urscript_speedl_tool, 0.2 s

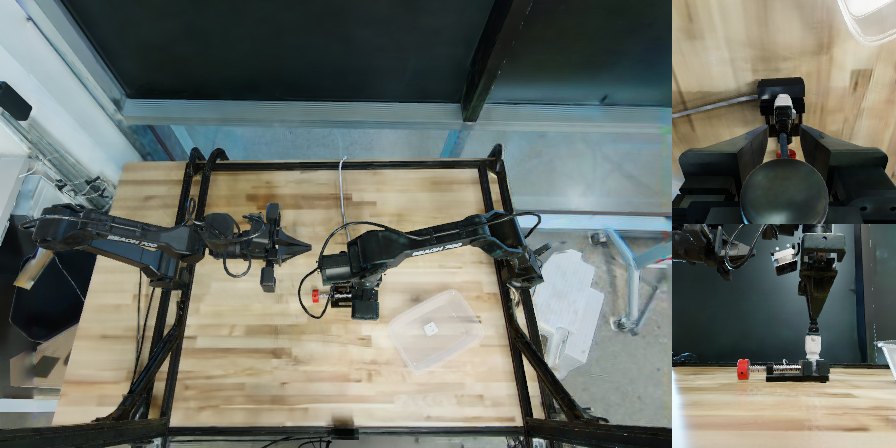R 54 914 255, -4 100 1, -5 1 -100, 29. Camera 1031, -1 91 42, 100 1 0

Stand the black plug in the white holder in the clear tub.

speedl(in_tool([-0.002, -0.001, -0.001, -0.01, 0.01, 0.00]), a=5)
rq_move(255)
